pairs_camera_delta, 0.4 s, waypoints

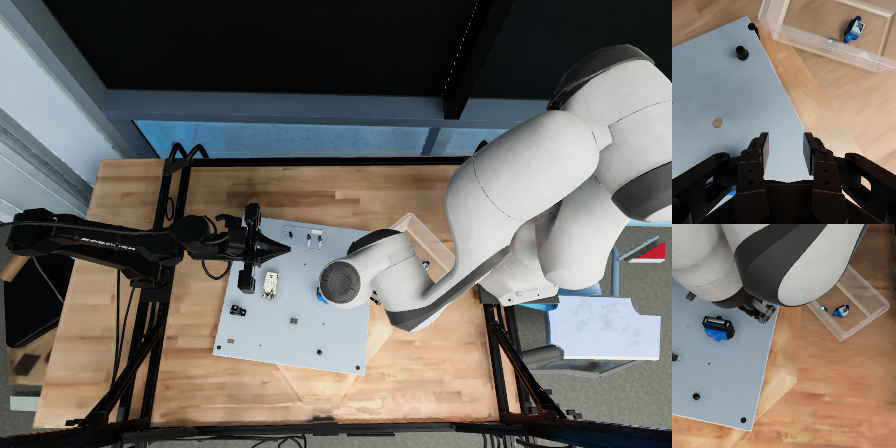R 58 149 969, 16 17 97, 84 49 -22, 32. Camera 1072, 1 -39 -92

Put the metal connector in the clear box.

position x=-72 y=+33 z=-5 rotation rx=-0.5 ry=-4.1 rz=-8.6 grip=+1
